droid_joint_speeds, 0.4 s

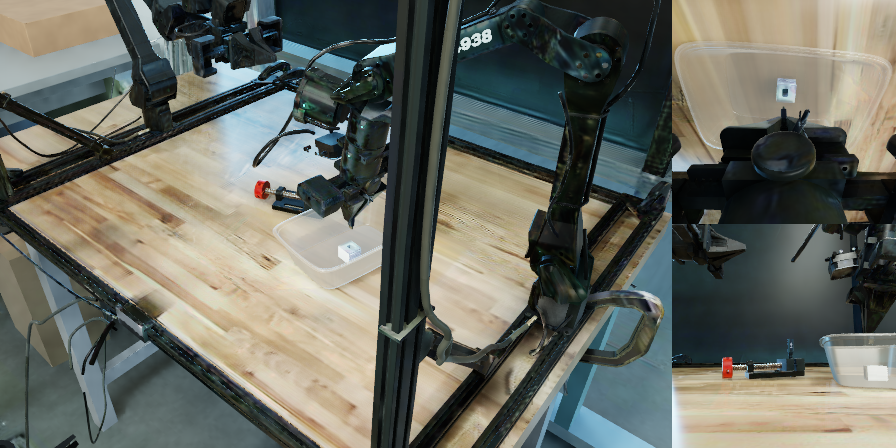R joints 15 93 65 -51 5 22, 314 69 85, 20 -3 -98, 13 99 0, 6. Camera -154 655 601, 53 -62 -58, -76 -65 0

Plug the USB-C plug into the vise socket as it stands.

[-0.33, 0.36, 0.74, -0.36, -0.16, -0.79, 1.00]
